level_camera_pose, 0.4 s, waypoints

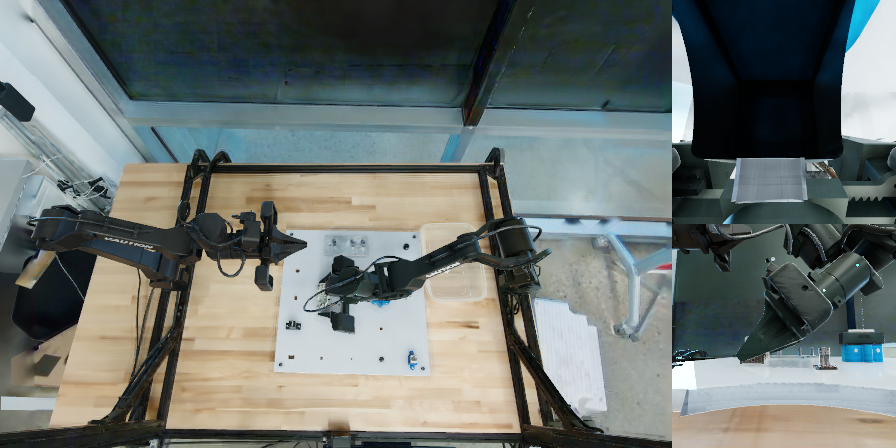R -49 985 246, -77 64 1, -2 -1 -100, 80. Camera 1027, -1 91 42, 100 2 0
R488746311423564501498499400080

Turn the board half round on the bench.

R488746311423564501498499400040
